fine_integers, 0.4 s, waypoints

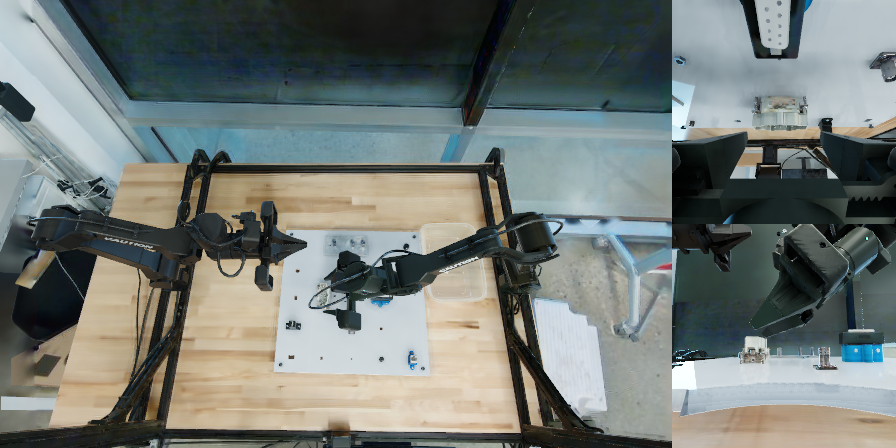R 493 55 79, 76 1 -65, 0 100 1, 80. Camera 454 298 1027, 2 -42 -91, -100 -2 -2
49306,5501,7858,52,22738,136,7980

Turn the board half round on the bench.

50839,5375,4207,14,22649,28,7980
